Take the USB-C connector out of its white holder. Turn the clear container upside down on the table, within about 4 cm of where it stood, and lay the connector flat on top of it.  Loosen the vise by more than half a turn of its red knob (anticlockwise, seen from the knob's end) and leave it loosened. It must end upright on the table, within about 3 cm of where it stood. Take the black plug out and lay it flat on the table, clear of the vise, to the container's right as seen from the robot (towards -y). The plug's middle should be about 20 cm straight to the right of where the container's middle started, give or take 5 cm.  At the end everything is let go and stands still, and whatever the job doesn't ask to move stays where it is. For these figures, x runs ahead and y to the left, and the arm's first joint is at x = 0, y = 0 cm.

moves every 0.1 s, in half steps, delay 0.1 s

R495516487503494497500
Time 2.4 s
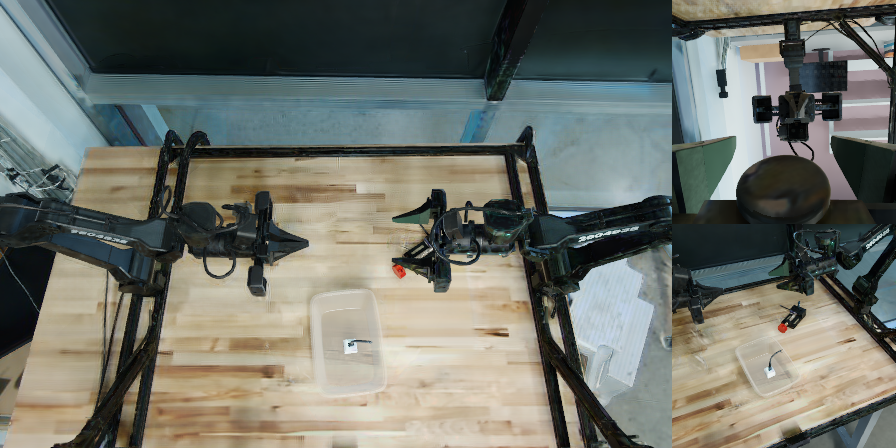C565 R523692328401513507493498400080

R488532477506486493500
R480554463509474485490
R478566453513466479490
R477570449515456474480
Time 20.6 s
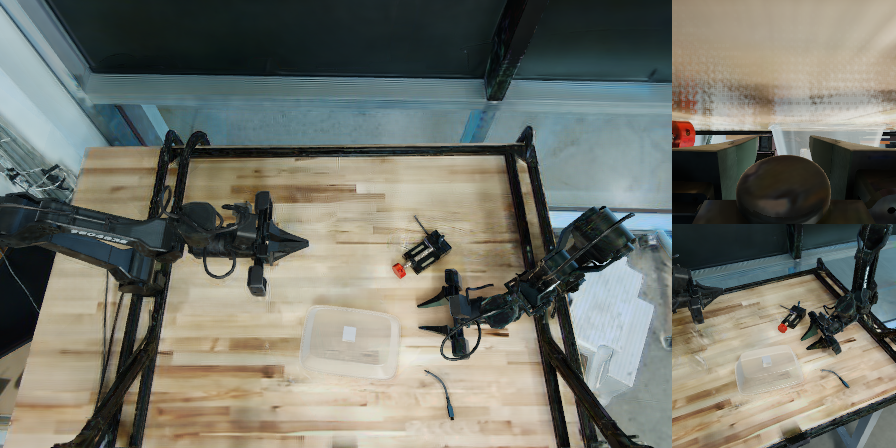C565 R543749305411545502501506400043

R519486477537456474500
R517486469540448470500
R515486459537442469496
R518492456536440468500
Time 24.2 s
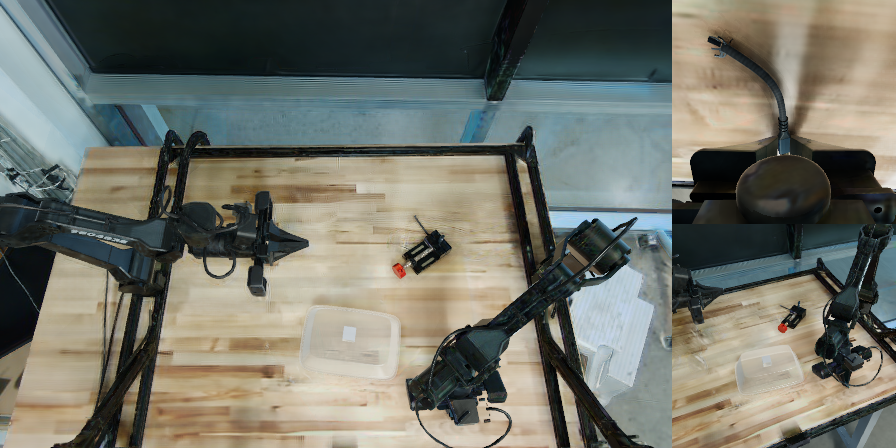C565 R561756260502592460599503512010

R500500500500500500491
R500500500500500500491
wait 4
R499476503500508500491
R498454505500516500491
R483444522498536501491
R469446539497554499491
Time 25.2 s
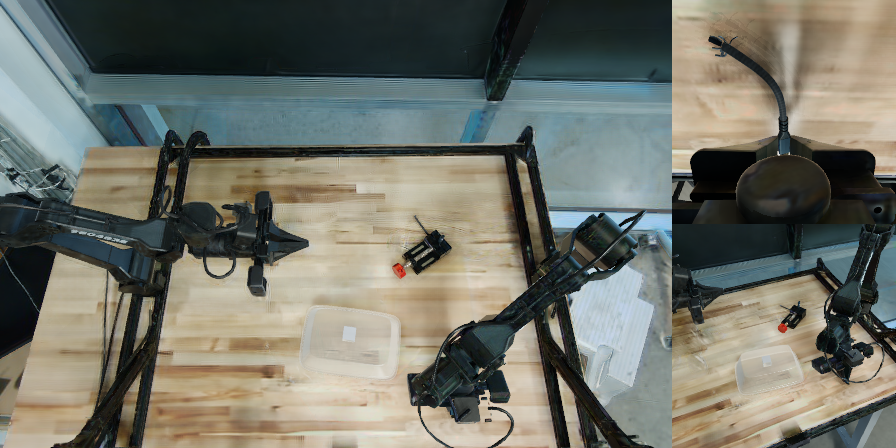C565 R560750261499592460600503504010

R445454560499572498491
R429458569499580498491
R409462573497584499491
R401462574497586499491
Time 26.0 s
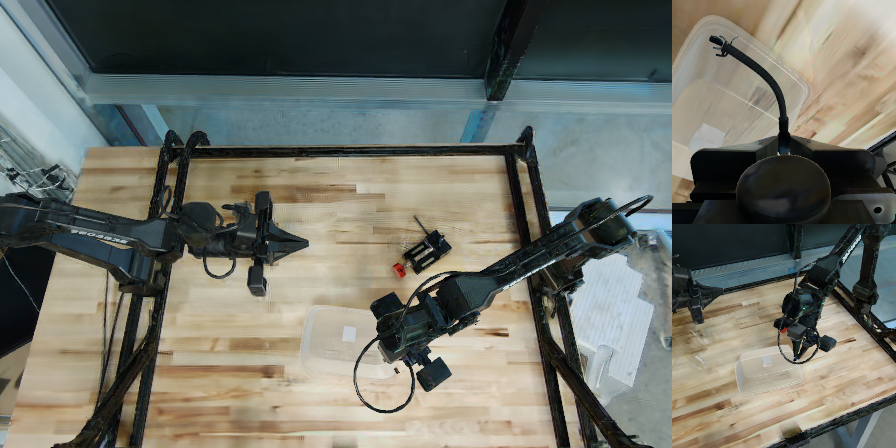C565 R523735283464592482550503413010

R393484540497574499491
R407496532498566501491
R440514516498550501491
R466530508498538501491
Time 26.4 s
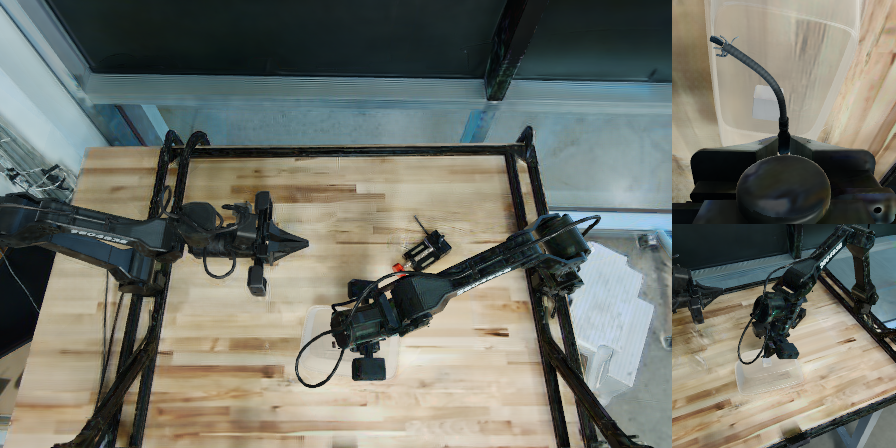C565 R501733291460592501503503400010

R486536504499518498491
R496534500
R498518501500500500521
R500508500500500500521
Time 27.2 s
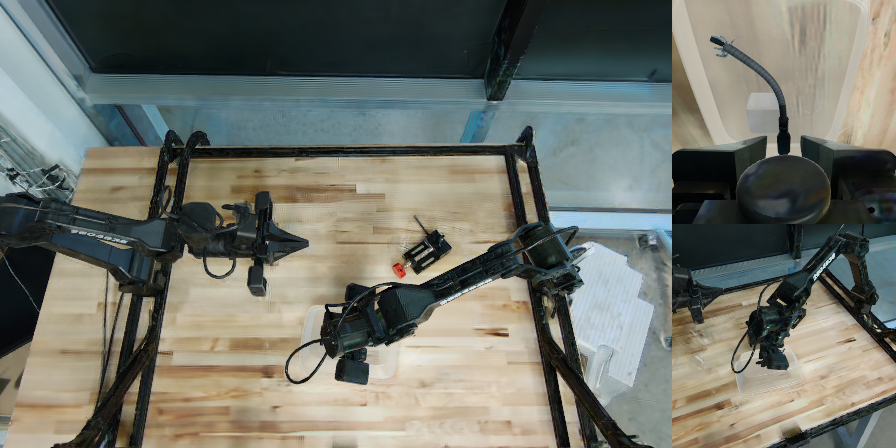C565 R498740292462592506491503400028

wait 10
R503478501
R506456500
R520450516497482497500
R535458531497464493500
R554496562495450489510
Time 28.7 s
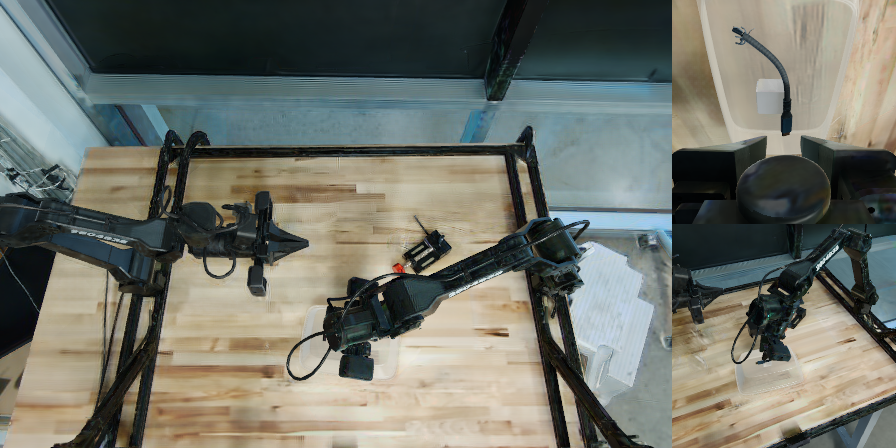C565 R500732293462593502498501400028

R567524583495446489510
R574542595495448489512
R575542592496452491507
R574536595496460491505
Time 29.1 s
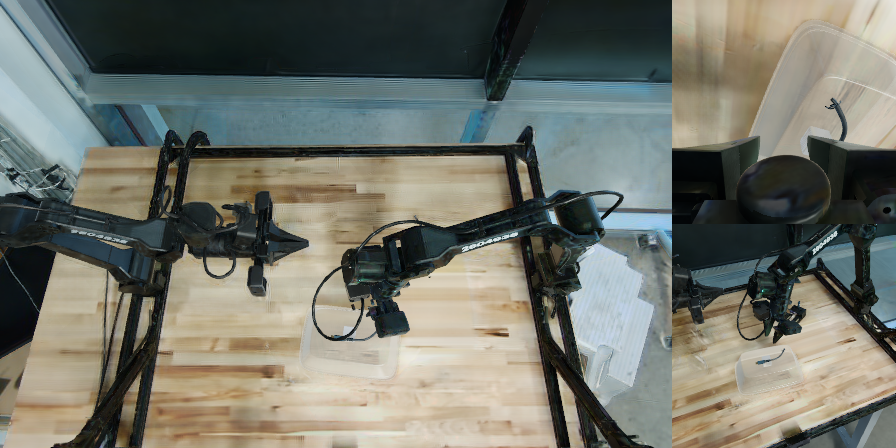C565 R515735309471595485533495406042

R575530597498464490500
R570520590500470494500
R565514583498474494500
R551504565498482496500
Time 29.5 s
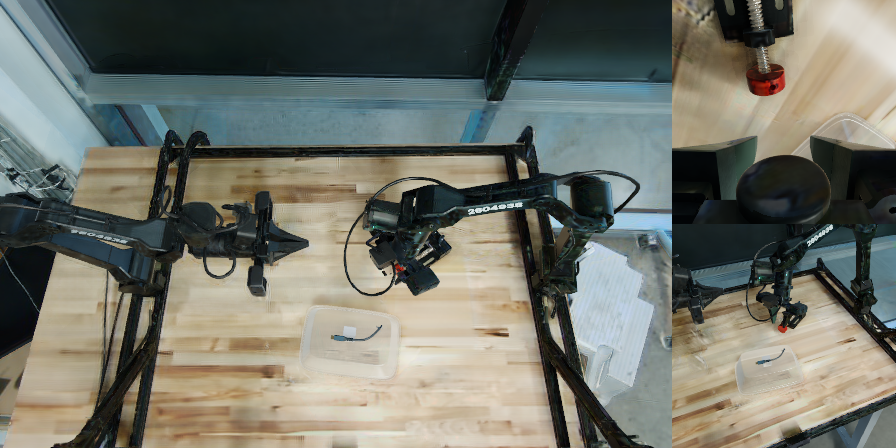C565 R530740328480595477553490416044

R543498551498488496500
R523500525
R508500508
hold
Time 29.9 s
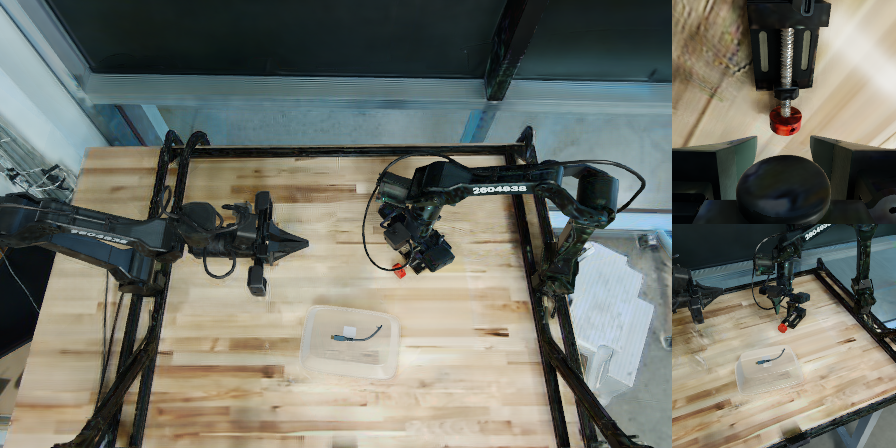C565 R537740336484595474559488420044

hold
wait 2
R501506497510502509500
R501510493521502515500
R500516489536502524500
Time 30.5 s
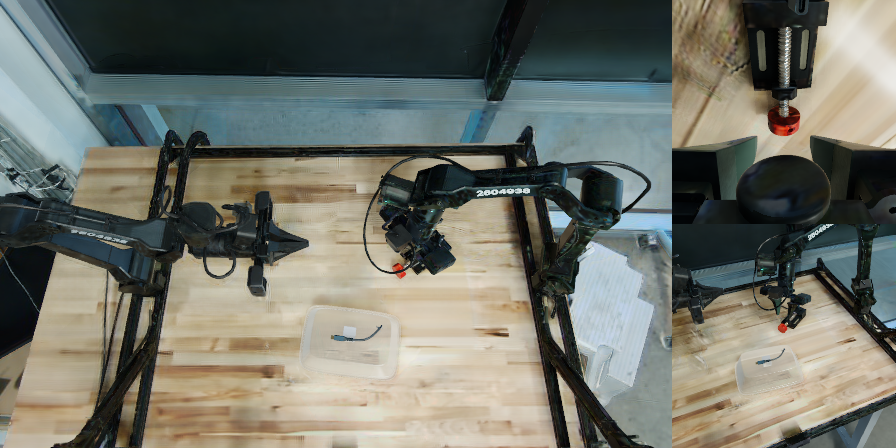C565 R537740336482595475559491420044

R500520489545502531500
R500524485552502537500
R502524484555502538500
R500522489547502535500
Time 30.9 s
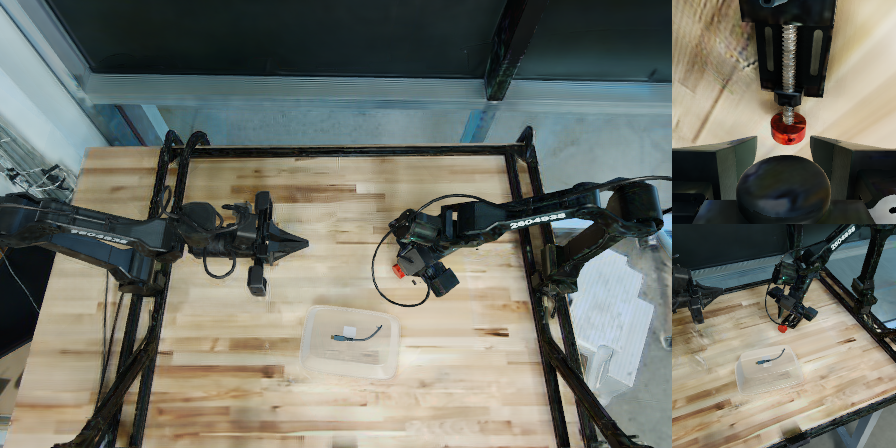C565 R537746333460591509556532424044

R497522493540502529500
R487526501524502516500
R482530508512502508500
R488520507503500503477
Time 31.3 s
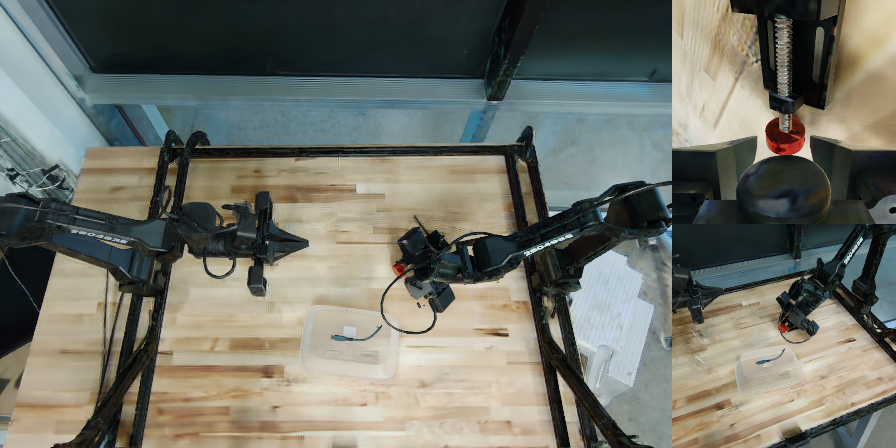C565 R535752333445578530548559435044

R498508501501498502477
R500500500500500500485
R502502499499500498488
R499500498500500500488
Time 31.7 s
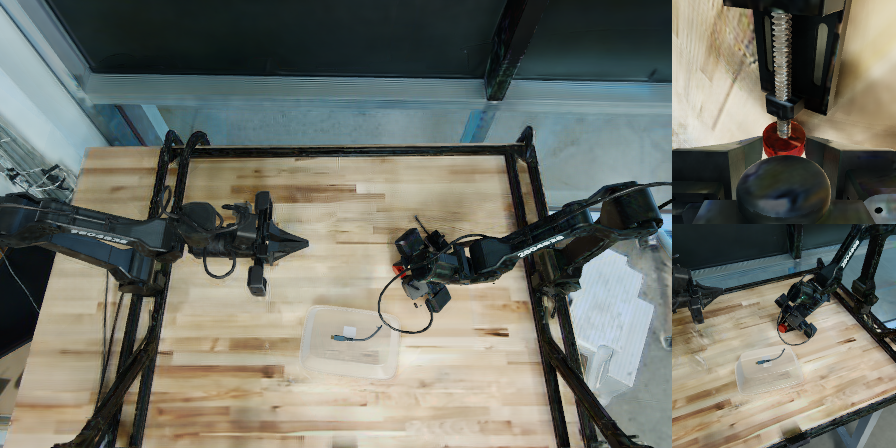C565 R534754334444577530548560435034

R500500500500500500488
hold
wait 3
R500500500472500479490
R501500502444498460490
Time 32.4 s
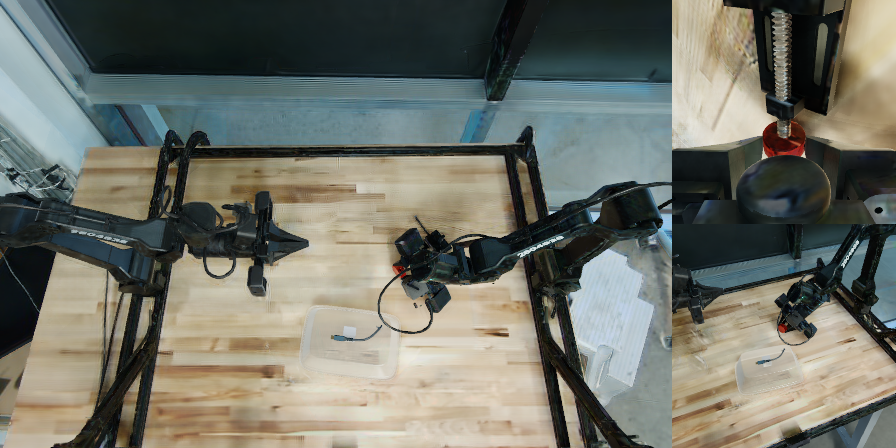C565 R534754334446579528549557434034

R500498500427498450490
R501502497427498450490
R499500498428498452490
R502500499428498452490
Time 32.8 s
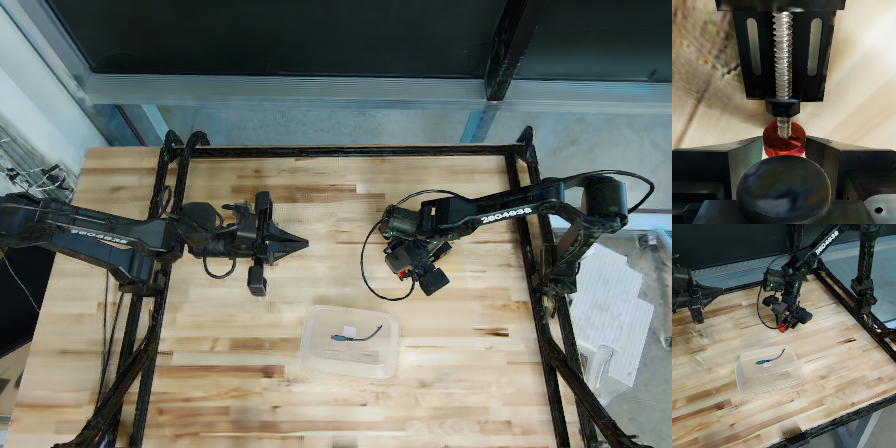C565 R535752333476596485558502419034

R500498500428498452490
R503500501430498451490
R500500500458498472514
R498498501485500491510
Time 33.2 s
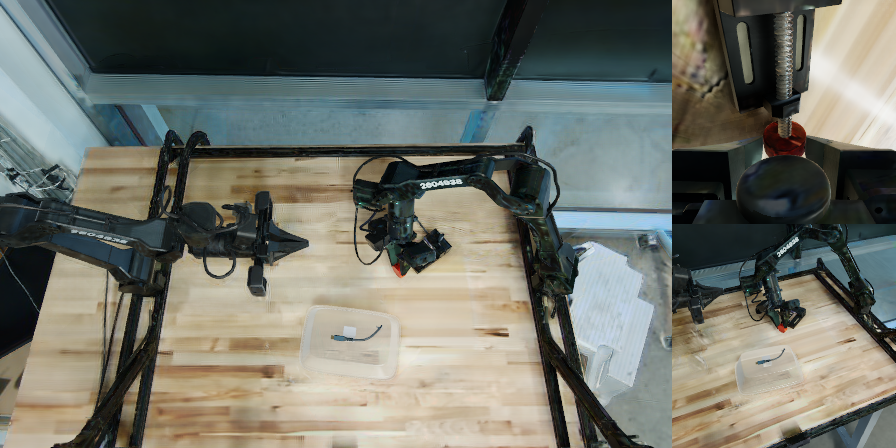C565 R535750333506581441550447432035

R496498502528502521507
R496498502558502541500
R494500500573502550500
R494498502573502550500
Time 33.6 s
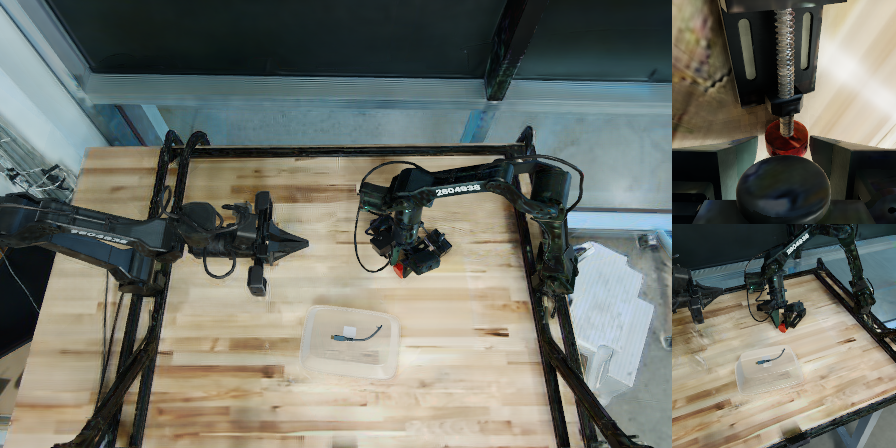C565 R535751333492592461556472422044

R500498500571502551500
R496496502572502552500
R498496501571504551500
R498494501571504551500
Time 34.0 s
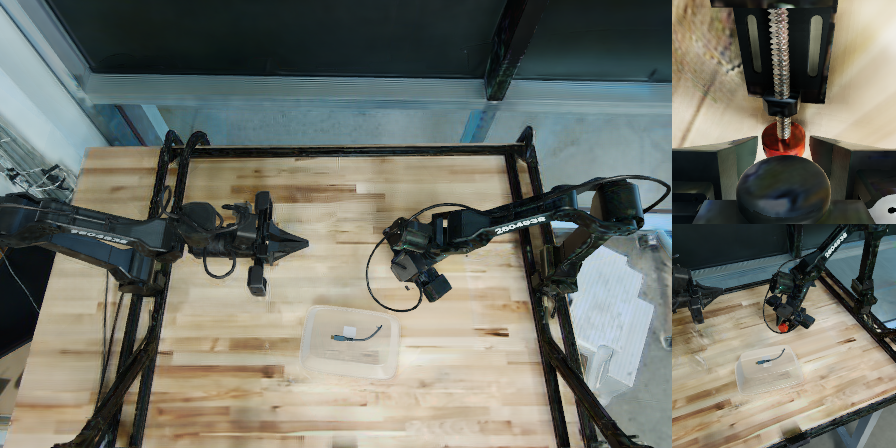C565 R535754333460591509556532424044

R499496503541502531500
R500496500513502510500
R499498498500500500478
R502502499500500500478
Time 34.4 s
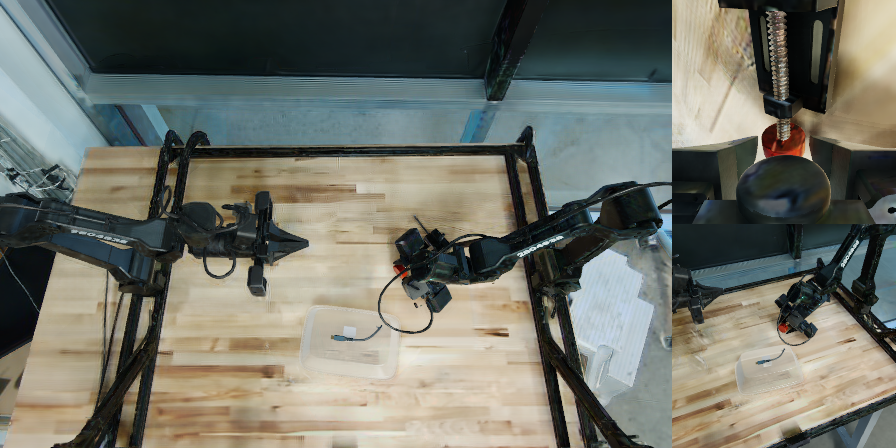C565 R535754334445578530548559435039

R497498503471500482487
R498500501443498461488
R499498498428498452488
R503502497429496449488
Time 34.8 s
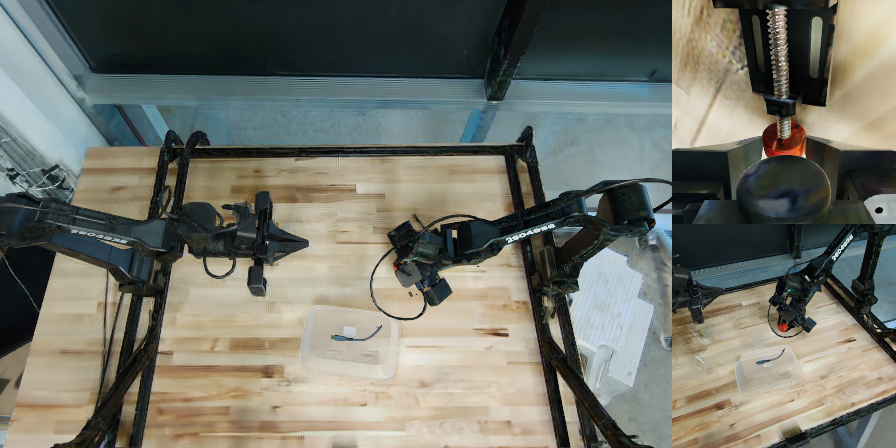C565 R535753333460591509555532423034

R500500500430498451490
R499498498428498452490
R502498499428498452490
R500498500428498452490
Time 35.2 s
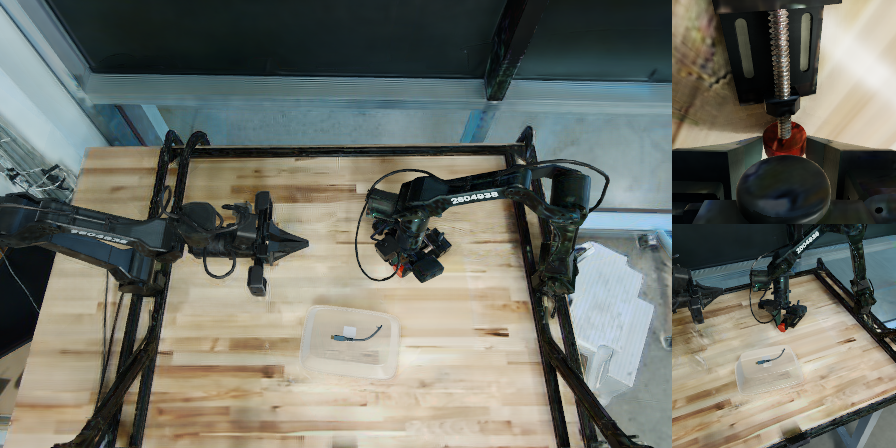C565 R535751333493592461556472422034

R500500500458498472514
R500498500485500491510
R494498500530500520507
R496498500558502541500
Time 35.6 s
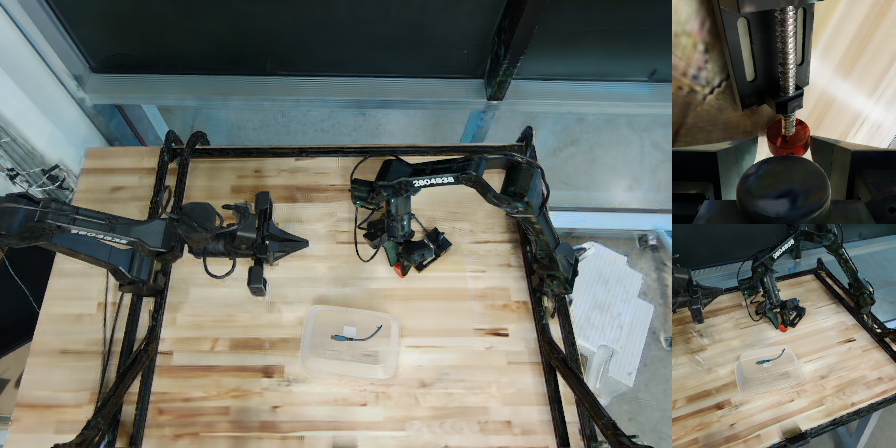C565 R535750333505581441550447432044

R496500500574502552500
R494498502574502552500
R499496503570504549500
R501498502570504549500
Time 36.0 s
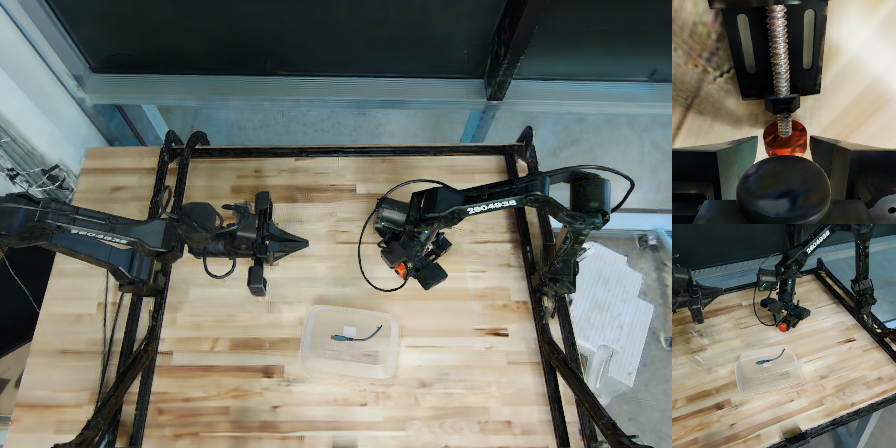C565 R535752333476596485559502419044

R498498501571502551500
R500498500573502550500
R498496501543502530500
R499494503514502512500
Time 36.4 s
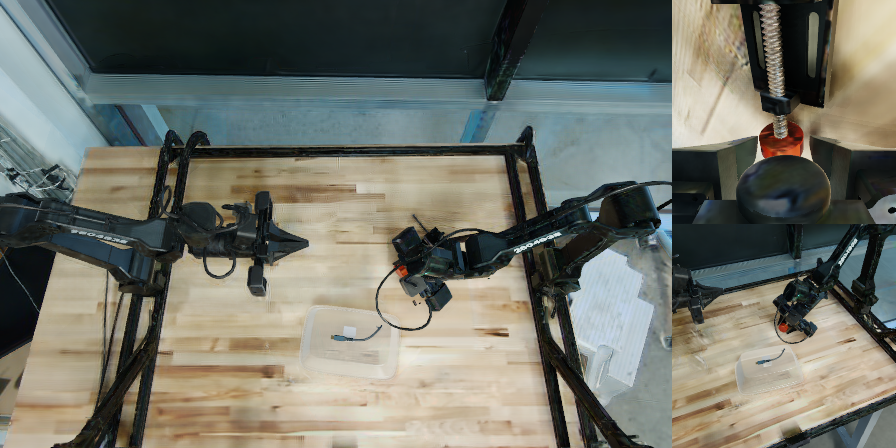C565 R534754333446579528549557434044

R501498502500502500478
R500500500500500500478
R498500501471500482486
R498498501443498461488
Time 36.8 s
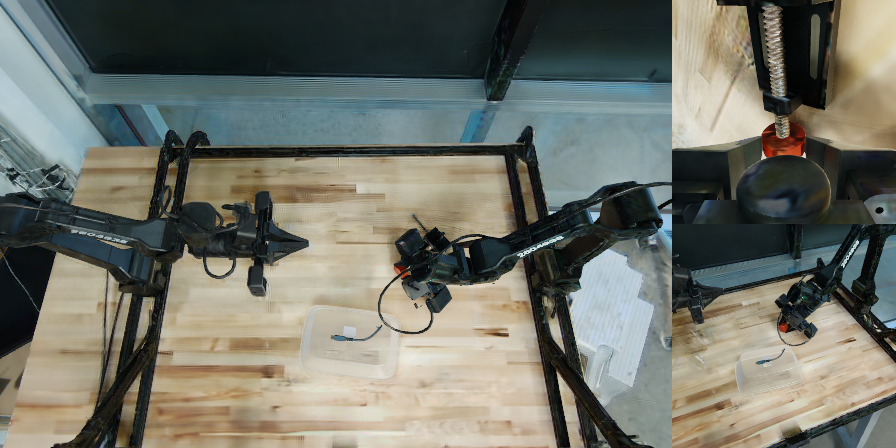C565 R534754334446579529549557434035

R500498500427498450488
R501502497427498450488
R498500496428498452490
R502500499430498451490
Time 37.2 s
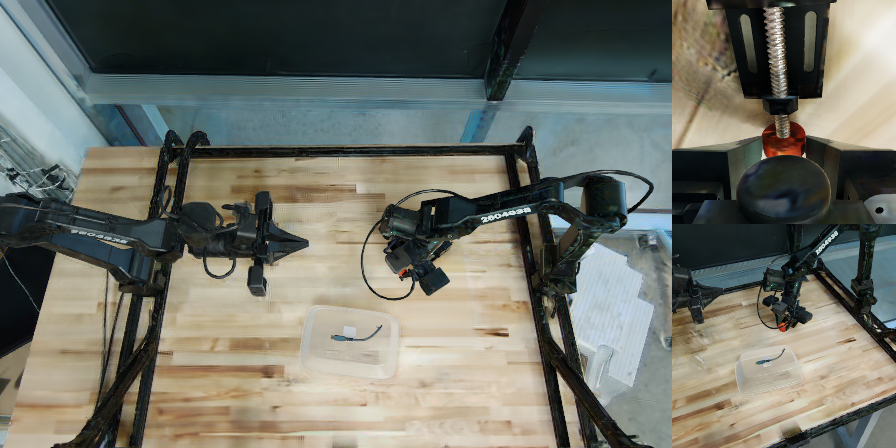C565 R535752333477596485558501419035

R502498499430498451490
R502500499428498452490
R500500500458500472514
R499498498486500493510
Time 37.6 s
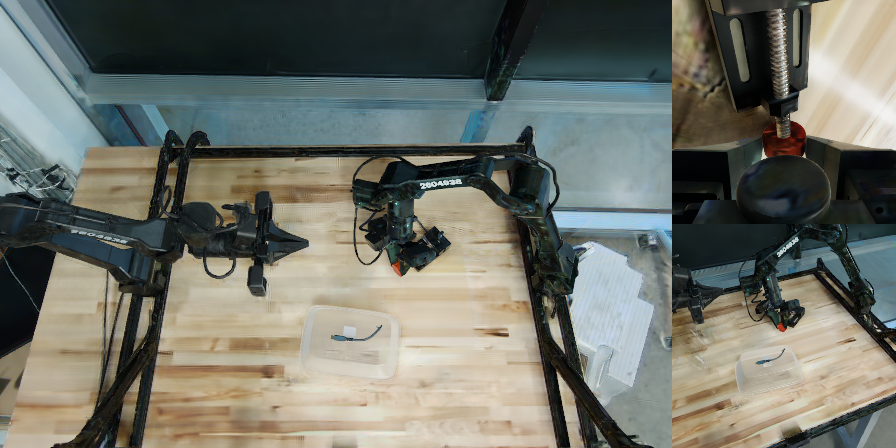C565 R535750333506581441550447431035

R497502499500500500507
hold
hold
hold
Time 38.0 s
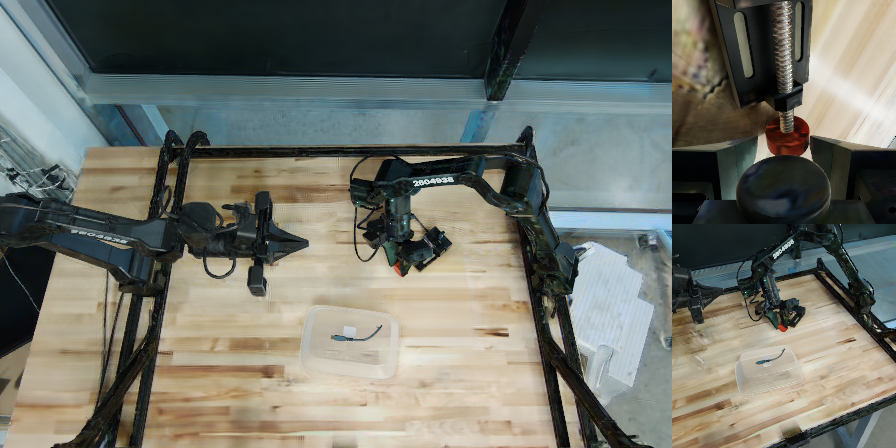C565 R534750333507579439549444433044

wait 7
R506500504530494520500
R510500509557486543500
R505500507572490552500
R501496502568498554500
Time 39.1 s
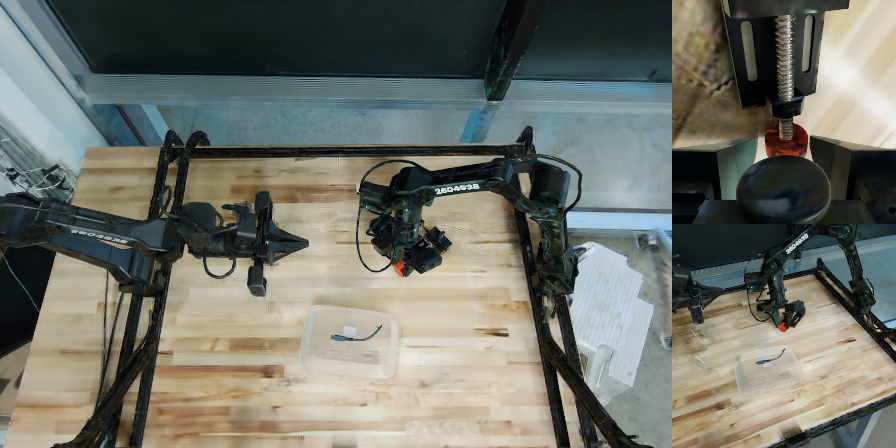C565 R536751334494592461561473426044

R499496498566502555500
R497498499568502554500
R502500499568504554500
R502498499566504555500
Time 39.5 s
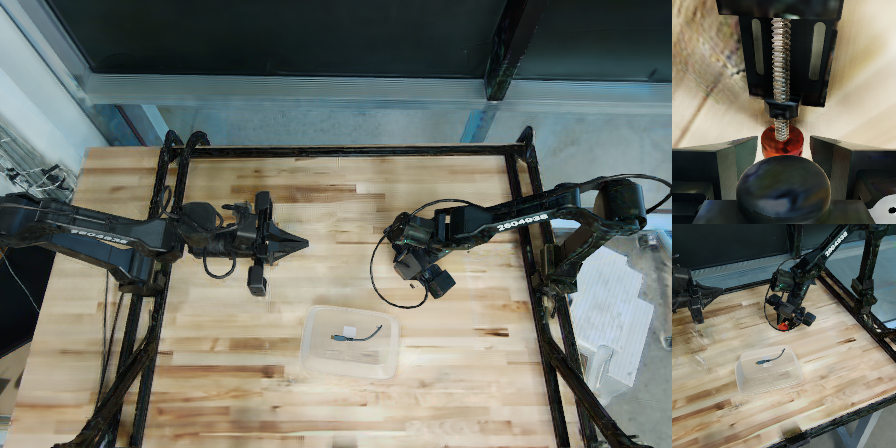C565 R537753334459591506561532428044

R503498501540502533500
R501496502513500510500
R500498500500500500477
R504504498499500498477
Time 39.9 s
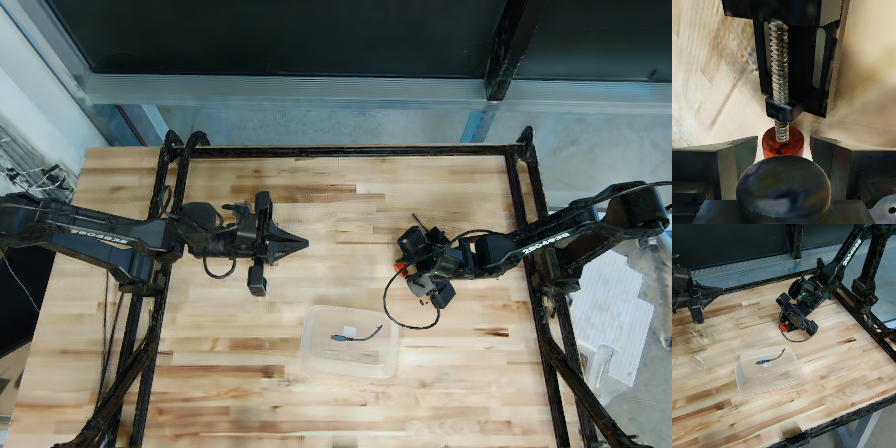C565 R536754335443578527552559438040

R497500499472500479486
R497502499445502456488
R495496498431502449488
R498502494430502447488
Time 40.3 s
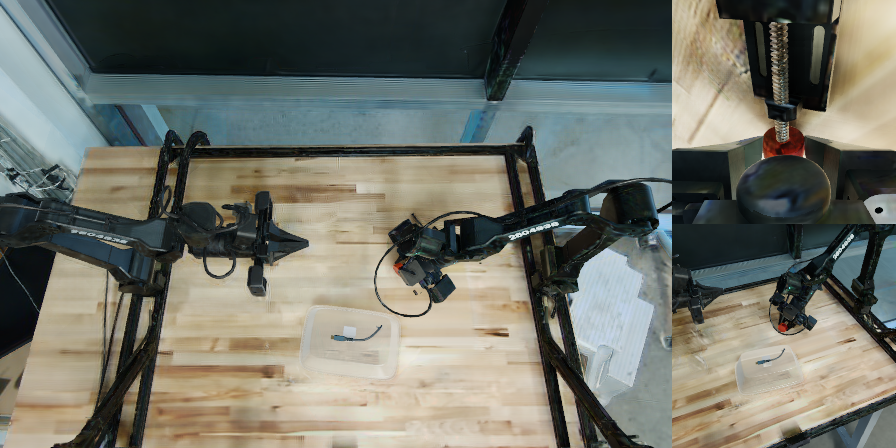C565 R536753334460591507559532426034

R497500497429504449490
R496500495429502449490
R500500496429502449490
R497498493430502451490
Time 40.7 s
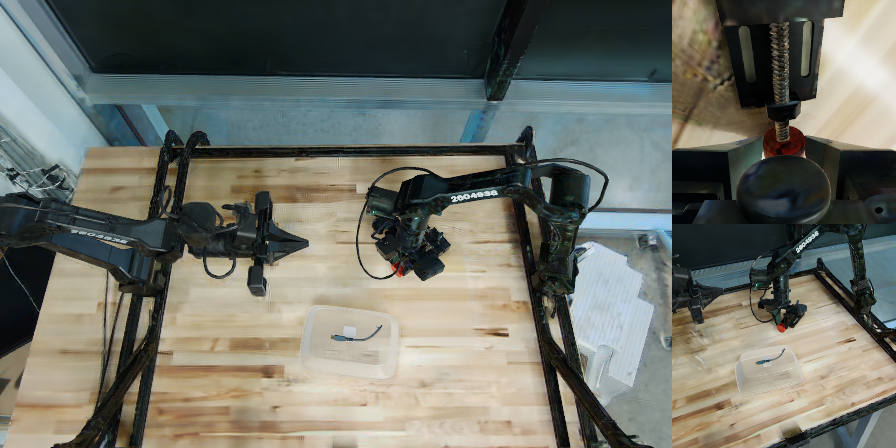C565 R535751334493592461557472423034

R498500494457502470514
R499498498485500491510
R497500499528500521507
R498500501558502541500
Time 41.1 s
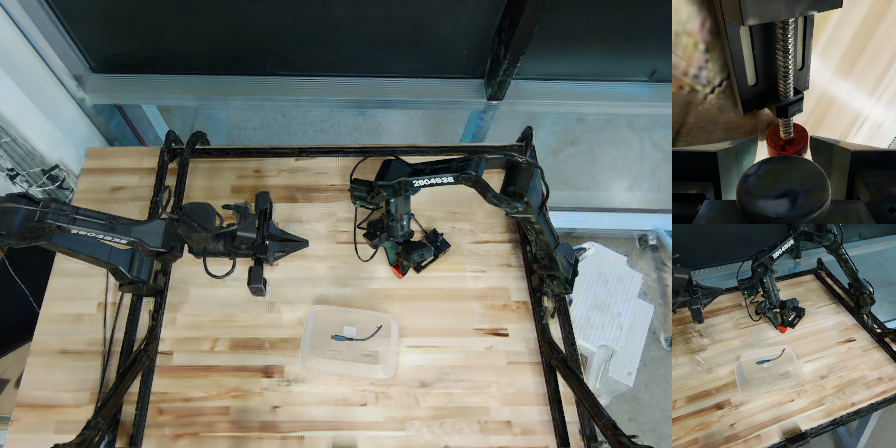C565 R535750333507579439549444433044

R496498500571502551500
R496498502573502550500
R500498500572502548500
R499498498571504551500
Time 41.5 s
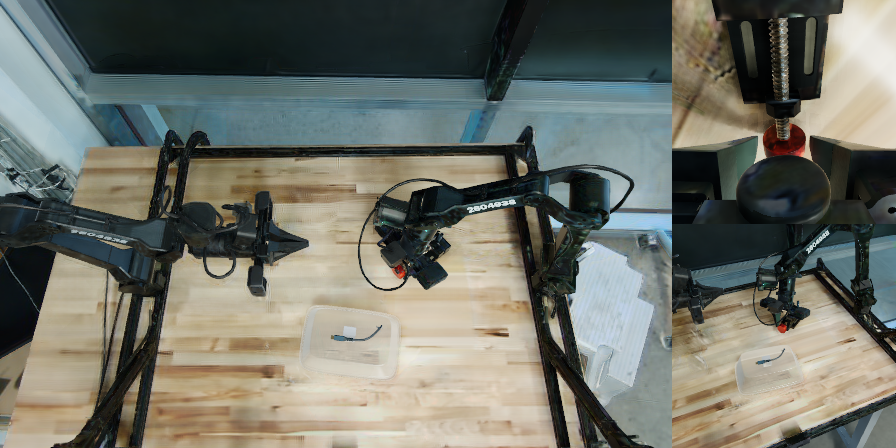C565 R535752333476596485559502420044

R500498500571504551500
R503498501570502549500
R503498501542502528500
R502498499513500510500
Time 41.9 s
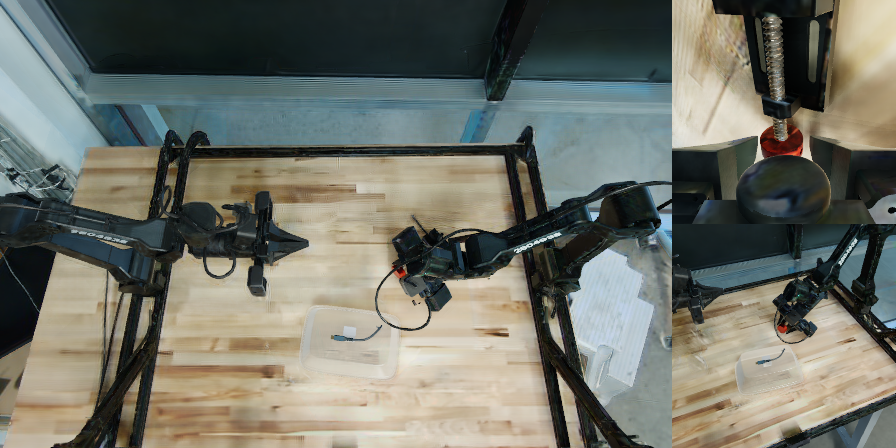C565 R534754334446579528549557434044

R500500500500500500478
R500502500500500500478
R498500501471500482486
R503502501442498459488
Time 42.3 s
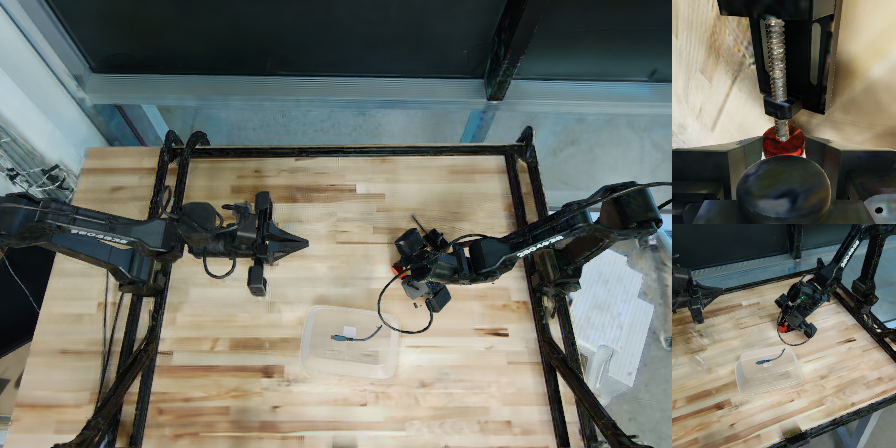C565 R534754334446579529549557434034

R501498497427498450488
R504502498429496449488
R499502498428498452490
R499500498428498452490
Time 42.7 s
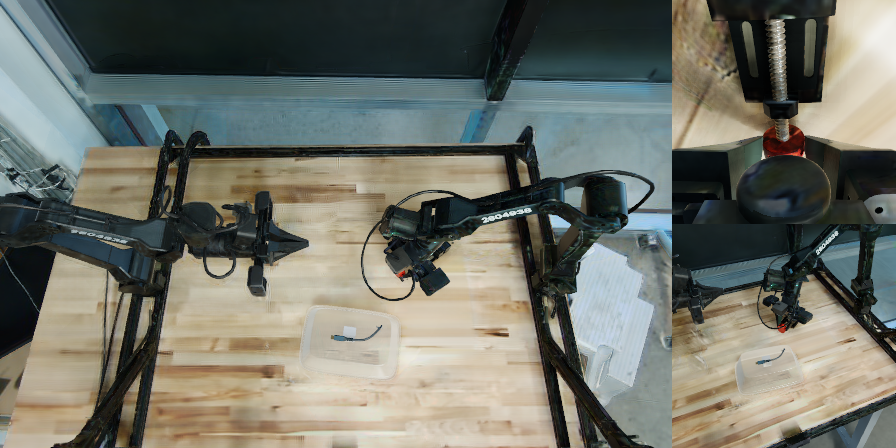C565 R535752333477596485558502419034

R501500497428498452490
R502500499428498452490
R502500499457498470514
R499498498485500491510
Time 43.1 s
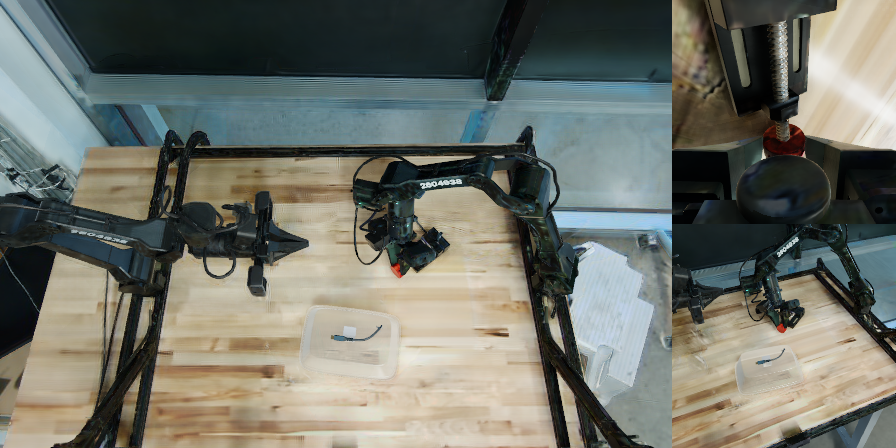C565 R535750333506581441549447431035

R495500498501500502507
hold
hold
hold
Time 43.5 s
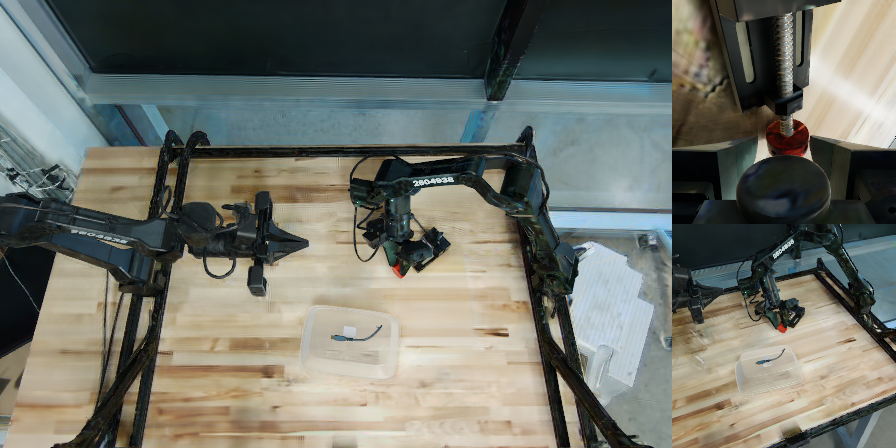C565 R534750333506579440549445433044

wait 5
R500482515
R501464528
R505456533499506524500
R510458530500512546500
R523458529497516566495
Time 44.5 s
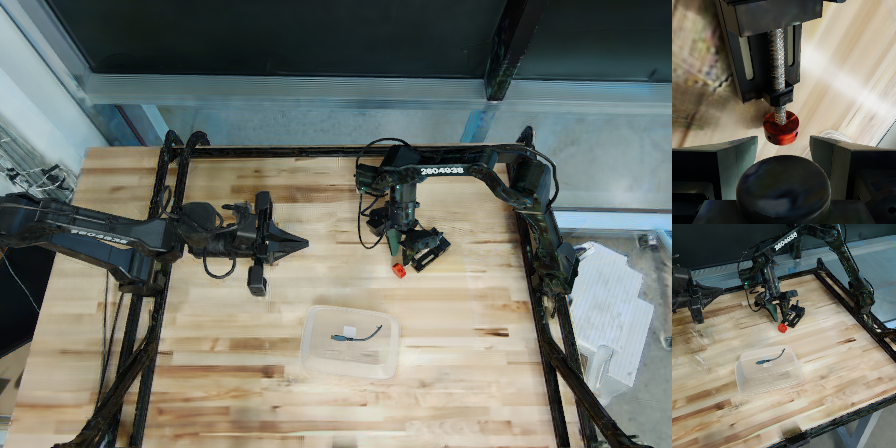C565 R535743338497579439552449431044

R536452528499518574495
R550458531498520579494
R557464533498520579500
R564478530497516571500
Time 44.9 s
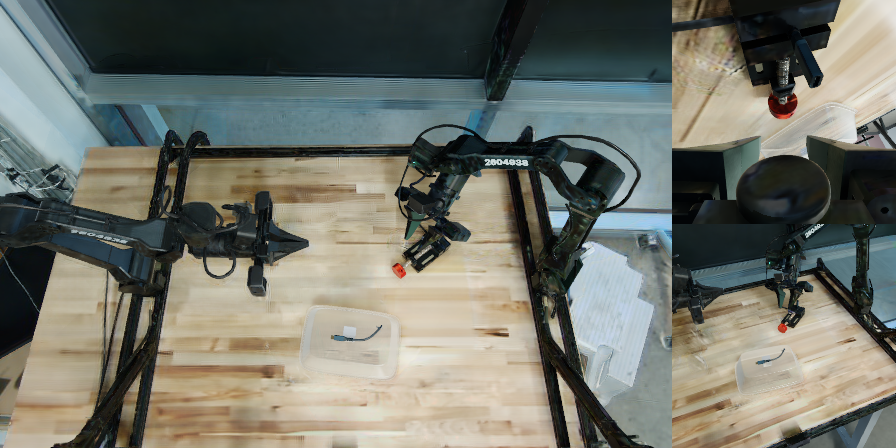C565 R543735344450565442561478424038

R567488526498514564500
R561502522498512548500
R554510521499508535500
R531508511501504517500
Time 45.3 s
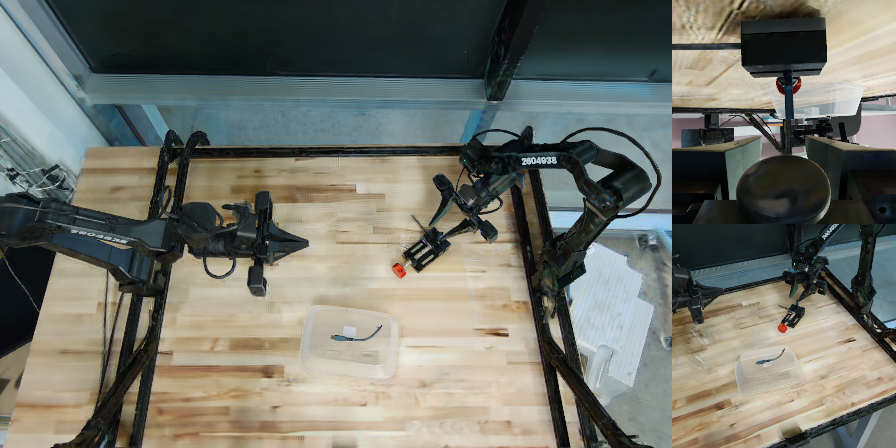C565 R556733349423538448557502418037

R510504502
hold
hold
hold
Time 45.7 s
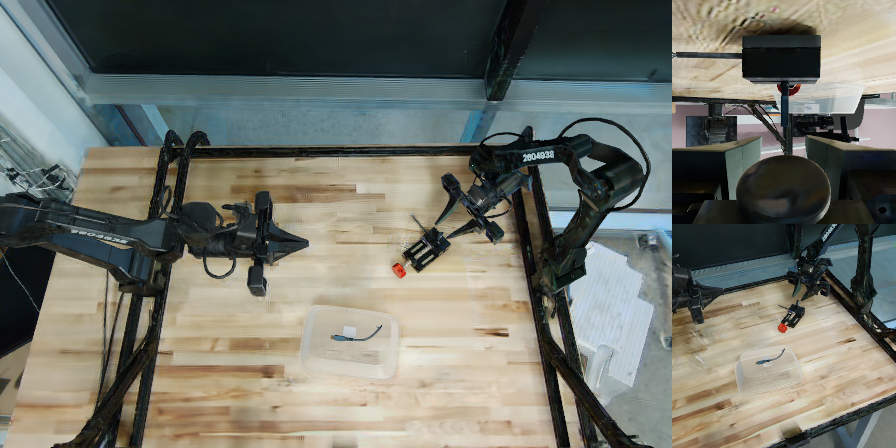C565 R558734350421534449555505417037

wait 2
R500518500
R498536501
R498544501
R499542503
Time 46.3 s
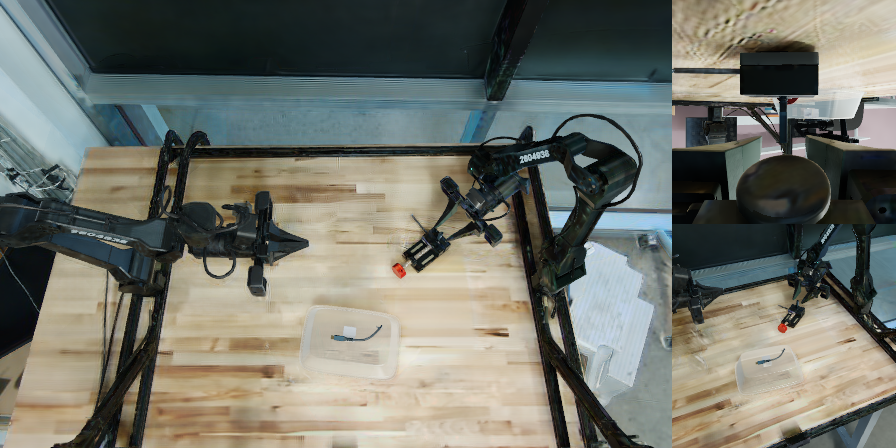C565 R558738350421534449555505417037

R500524500497500499463
R499508498500500500463
R500502500500500500476
R500500500500500500495
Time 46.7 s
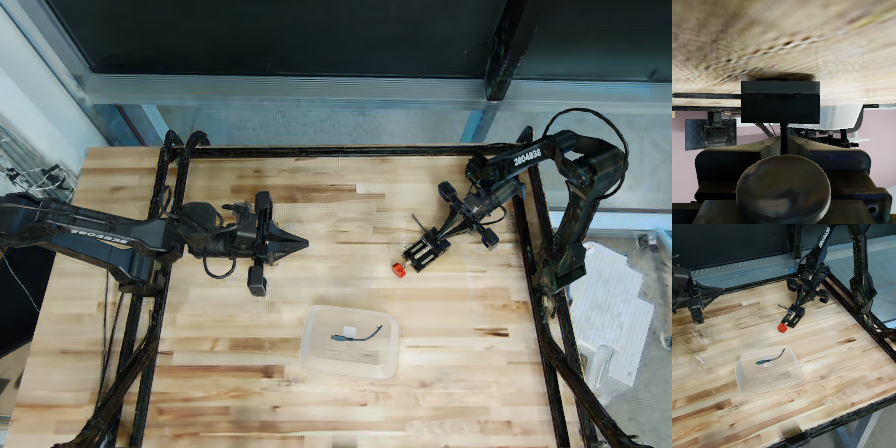C565 R558743350421534449556504417006

R500500500500500500495
R499500503500500500495
hold
hold
hold
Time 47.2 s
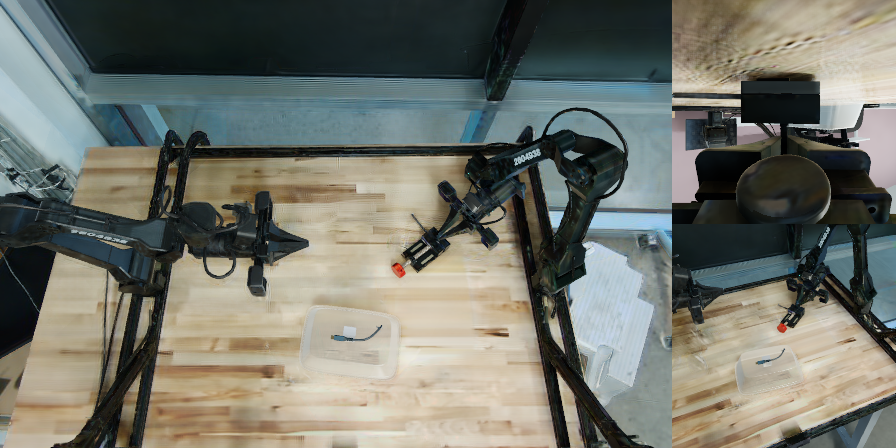C565 R558743350421534449556504417005

hold
R500480500
R501460497
R501446497503498497495
R499442498505498496495
